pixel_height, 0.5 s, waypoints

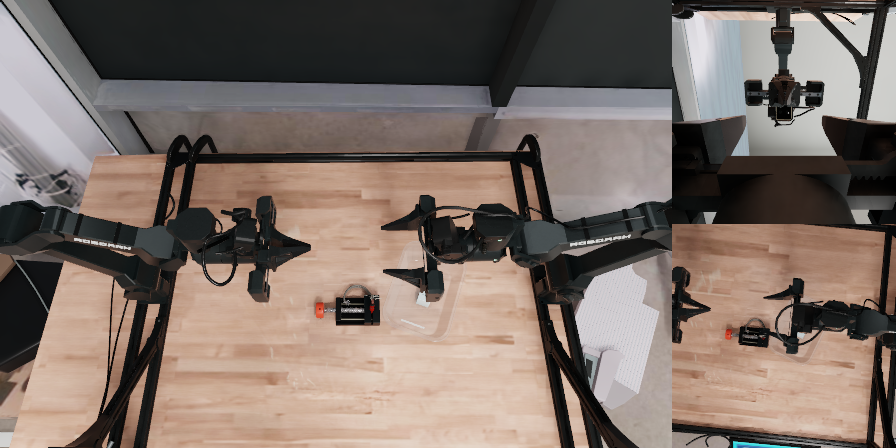R 77 764 322, -100 8 0, 0 1 -100, 80. Camera 1033, -2 90 44, 100 2 0

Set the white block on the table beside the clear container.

R404259233496509479480
